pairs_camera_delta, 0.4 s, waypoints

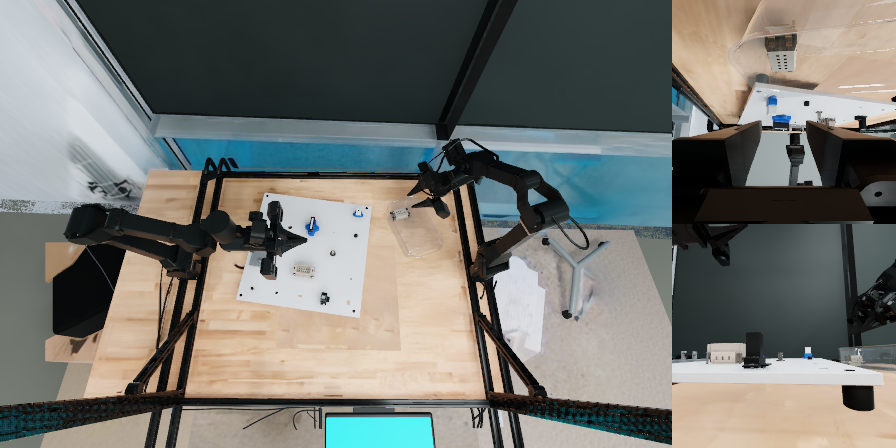R 248 -77 1051, -77 41 49, 21 89 -41, 40. Camera 1038, 1 -42 -91

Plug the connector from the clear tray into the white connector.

position x=+5 y=+9 z=+31 rotation rx=+0.8 ry=+2.9 rz=-3.0 grip=+1
